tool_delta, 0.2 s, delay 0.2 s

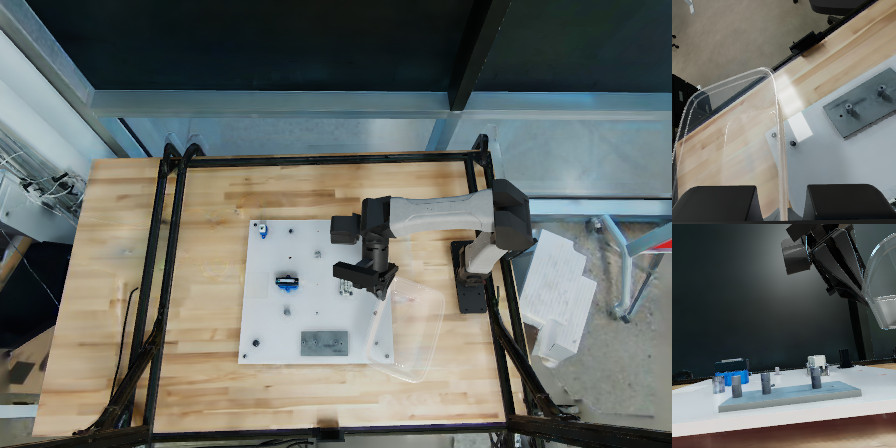R 109 950 209, 0 66 -75, -84 40 35, 5. Camera 1094, 0 93 38, 100 0 0

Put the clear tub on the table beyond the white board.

R528552488485512522495
